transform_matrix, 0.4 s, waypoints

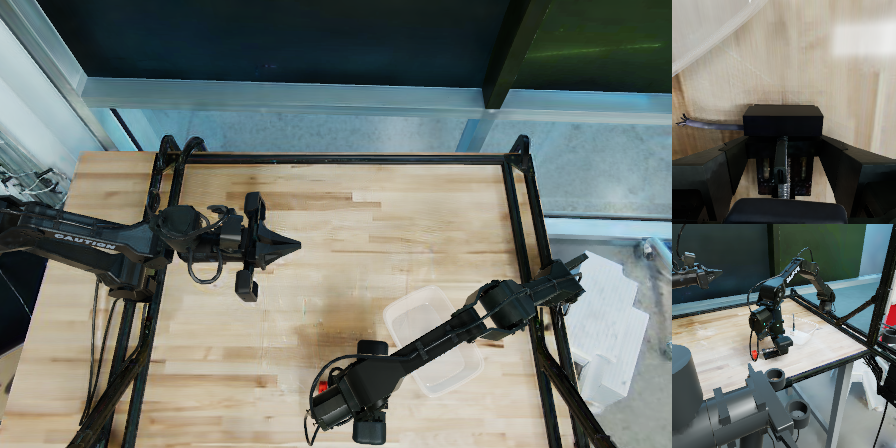R 397 214 30, -10 -2 -99, 8 100 -3, 59. Camera 472 304 1032, 0 -43 -90, -100 0 0
matrix: -0.992 0.077 -0.103 0.397 0.080 0.997 -0.021 0.214 0.101 -0.029 -0.994 0.030; gripper: 0.059

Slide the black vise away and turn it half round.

matrix: -0.987 -0.126 -0.097 0.398 -0.123 0.992 -0.035 0.210 0.100 -0.022 -0.995 0.031; gripper: 0.044
